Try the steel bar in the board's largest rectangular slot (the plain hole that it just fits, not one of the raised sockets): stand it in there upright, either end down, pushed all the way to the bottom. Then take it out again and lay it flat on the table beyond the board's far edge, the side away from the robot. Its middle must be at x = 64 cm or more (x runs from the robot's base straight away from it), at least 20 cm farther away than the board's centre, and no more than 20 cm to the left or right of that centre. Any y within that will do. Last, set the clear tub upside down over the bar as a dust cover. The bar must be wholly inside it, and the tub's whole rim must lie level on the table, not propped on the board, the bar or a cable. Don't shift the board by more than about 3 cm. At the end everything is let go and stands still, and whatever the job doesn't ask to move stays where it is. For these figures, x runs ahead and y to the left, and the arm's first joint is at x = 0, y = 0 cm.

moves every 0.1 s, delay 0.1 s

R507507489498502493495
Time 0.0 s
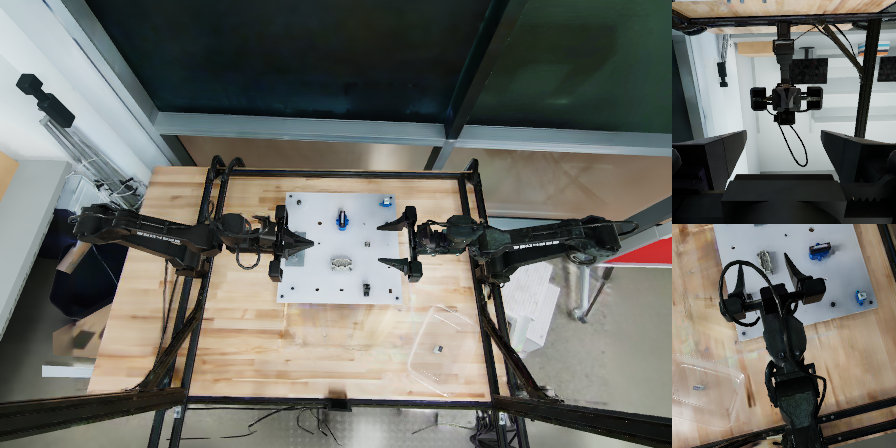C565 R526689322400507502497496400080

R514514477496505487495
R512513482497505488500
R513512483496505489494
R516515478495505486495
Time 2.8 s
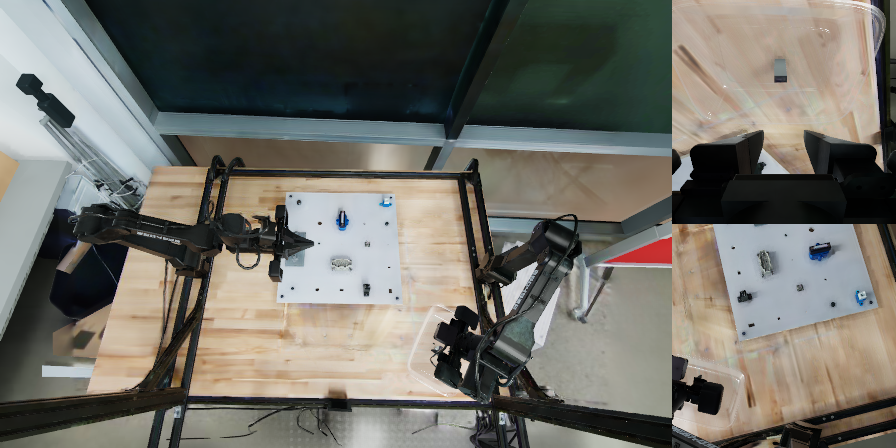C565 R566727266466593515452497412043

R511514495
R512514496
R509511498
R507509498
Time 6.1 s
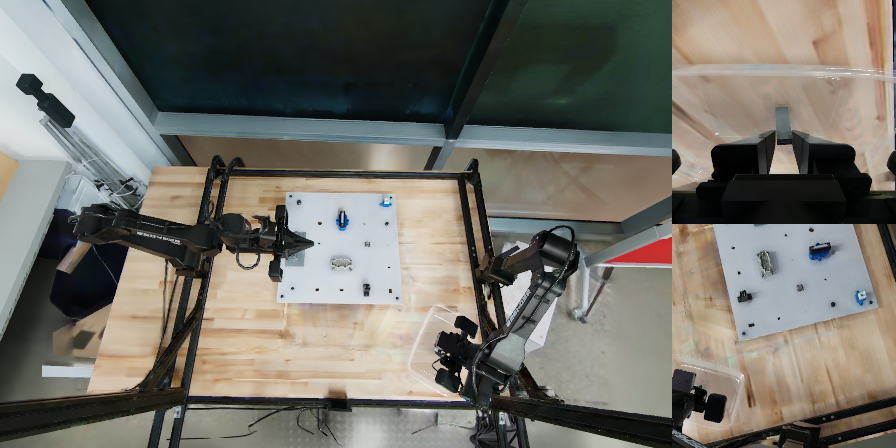C565 R572744264467593515452497412016

R500500500500500500485
R500499500500500500485
R500499500500500500485
hold
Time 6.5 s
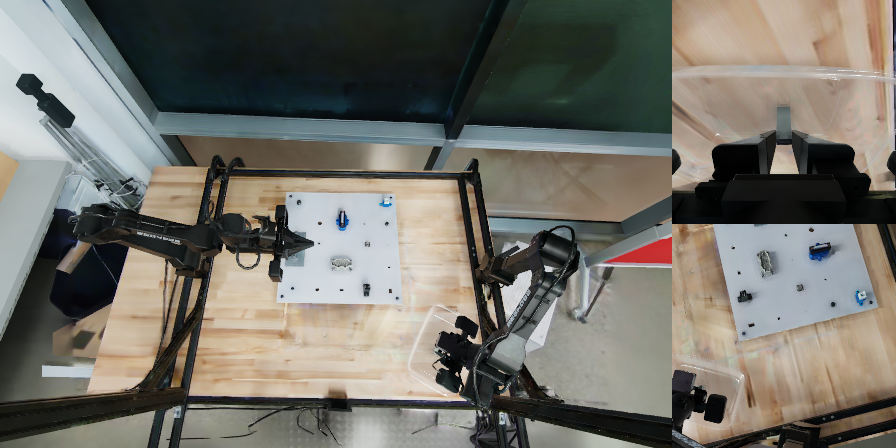C565 R572744264466593516452497412016

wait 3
R500479500
R500458501
R496449509499498501490
R492453516499495503490
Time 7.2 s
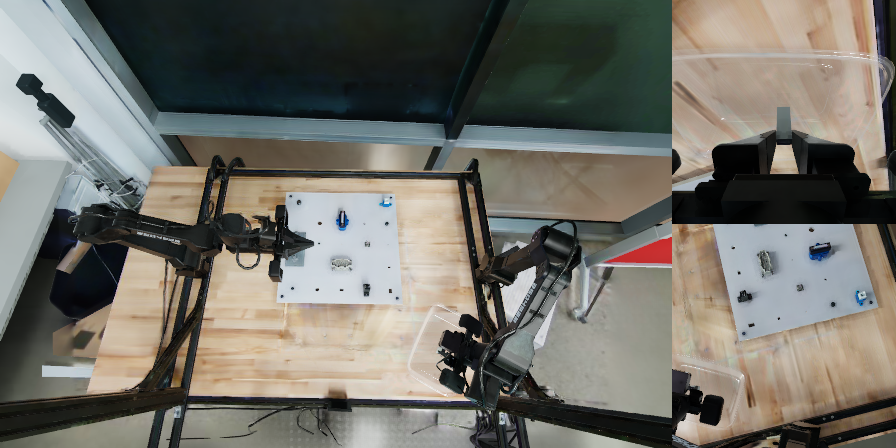C565 R571734264466593515452497412016

R485473524499492504490
R482490529499490505490
R481499531499490505490
R482498530498490506490
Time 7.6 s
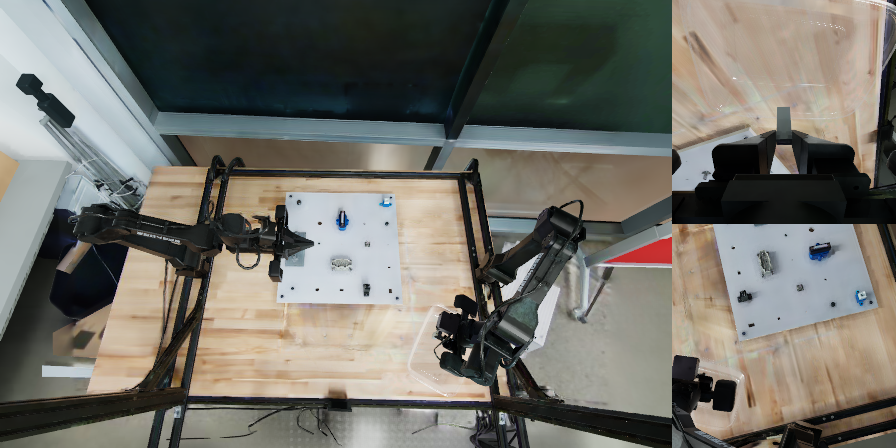C565 R565724275459591508464492407016

R481499531498490506490
R481500530498490505490
R481499530498490505490
R481499530499490505490
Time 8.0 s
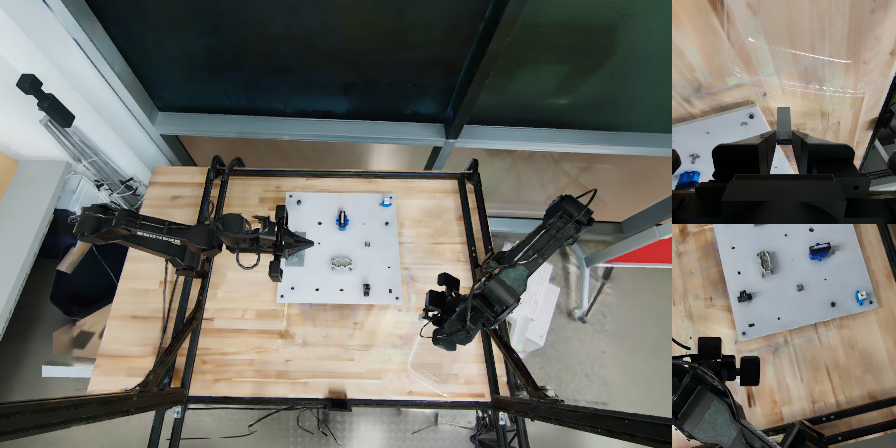C565 R557724287452587499478486404016

R482499530499491505490
R482501530499490505490
R481504529499490505490
R483504526499491505490
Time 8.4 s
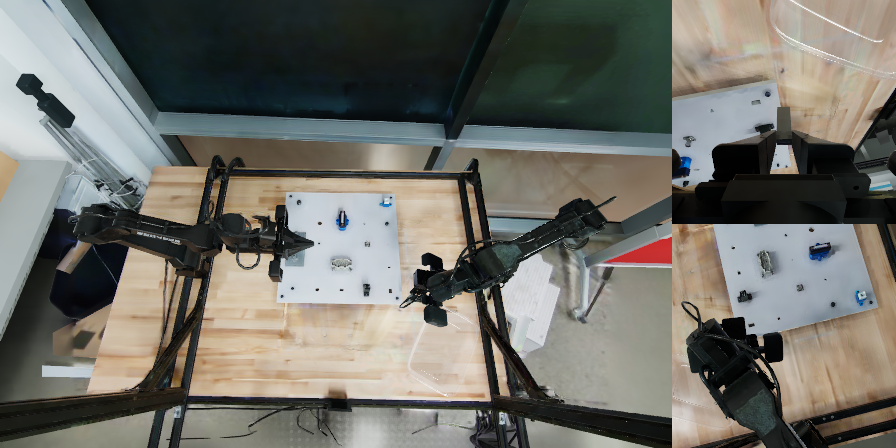C565 R550724299446584490492483402016

R489502516499494504490
R492508508499496502490
R493513504
R494514503
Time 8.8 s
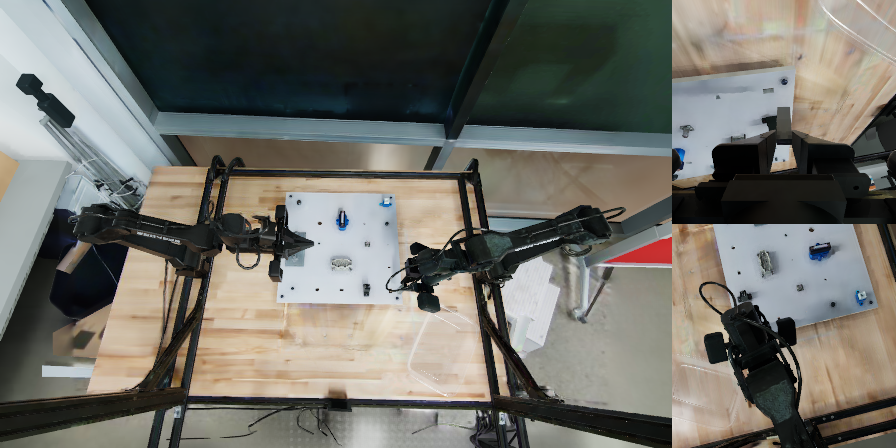C565 R546727304444582486498482402016

R496511502
R496510502500499500490
R497508502
R497506501
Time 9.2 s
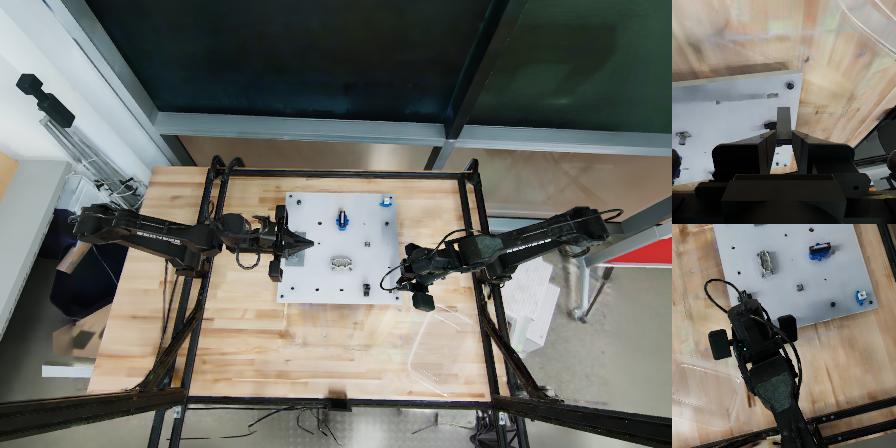C565 R544730305444581485499482402016

R498506501
R498505501
R498506501500499500490
R498505501
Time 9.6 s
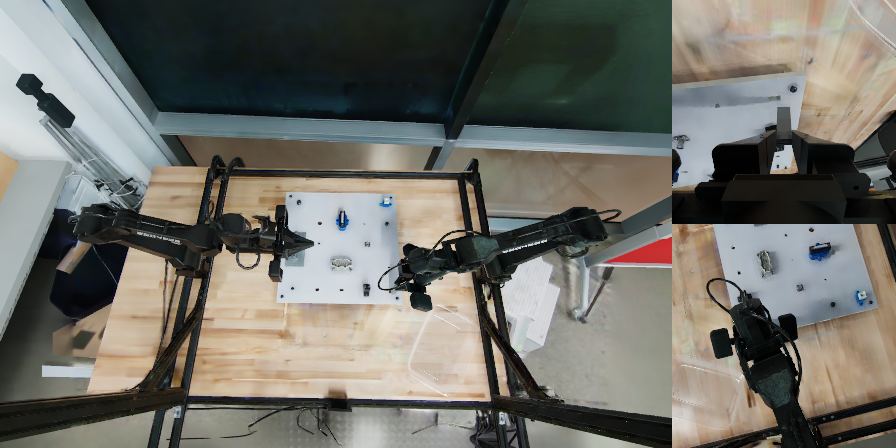C565 R543733305444581485499482402016

R499503500
hold
hold
hold
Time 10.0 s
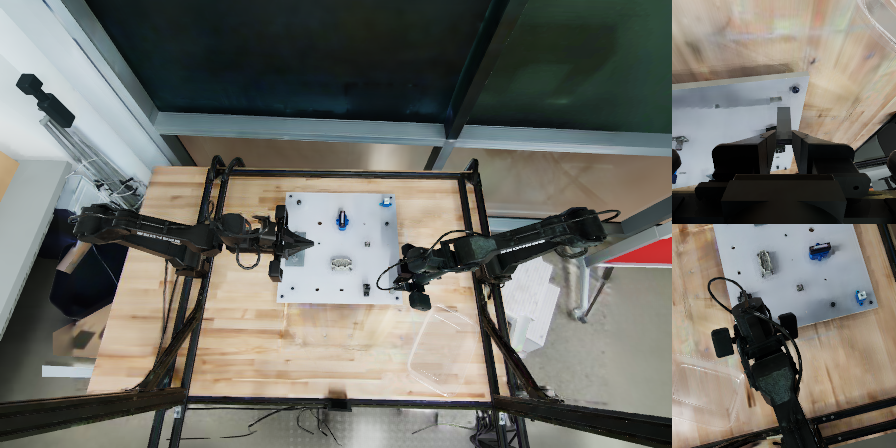C565 R543733306444581485500482402016

hold
R500502500498500493490
R499503500497500487490
R498502500496500484490
R497502500496499484490
R496503501494499482490
